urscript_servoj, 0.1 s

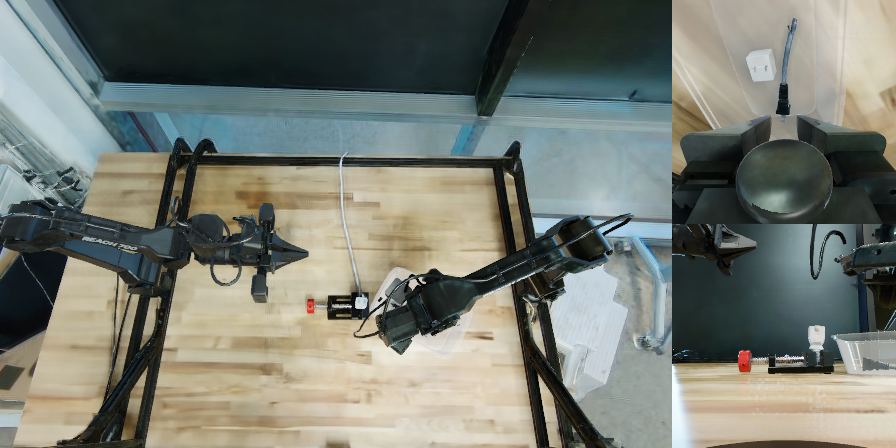R joints 21 102 73 -60 16 59, 313 71 82, 11 -24 -96, 63 77 -12, 24. Camera 472 295 1025, 1 -42 -91, -100 -2 0
servoj([0.3650, 1.7760, 1.2662, -1.0520, 0.2767, 1.0380])
rq_move(179)

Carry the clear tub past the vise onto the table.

servoj([0.4989, 1.7832, 1.2879, -1.0951, 0.4160, 1.1056])
rq_move(161)
